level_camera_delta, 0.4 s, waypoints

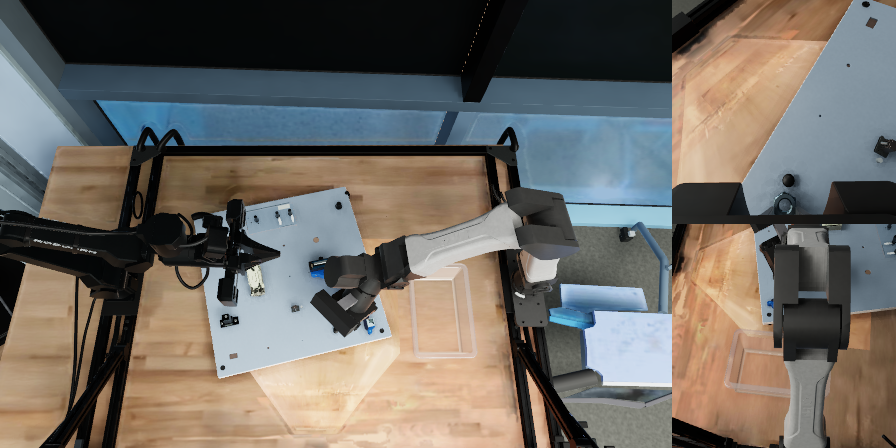R 40 1017 206, -41 79 -45, -70 5 72, 16. Camera 1073, 1 92 39, 100 -1 0

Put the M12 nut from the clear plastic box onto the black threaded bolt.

R485490495500500507484
